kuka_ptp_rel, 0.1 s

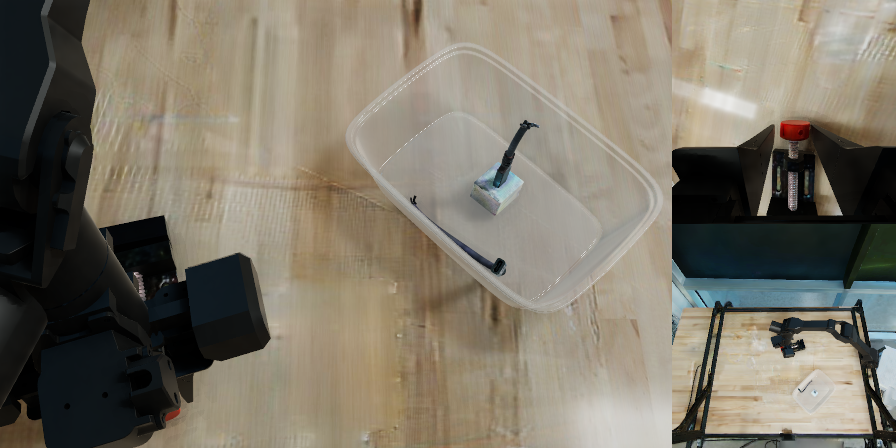R joints -14 134 111 -57 -14 -27, 488 -80 31, 22 19 -96, 26 -96 -13, 42. Camera 637 38 556, -47 1 -88, -1 100 1

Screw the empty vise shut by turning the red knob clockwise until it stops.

PTP_REL {A1 -1.07, A2 2.96, A3 4.59, A4 -4.06, A5 -3.12, A6 -0.92}
GRIP(41.8)
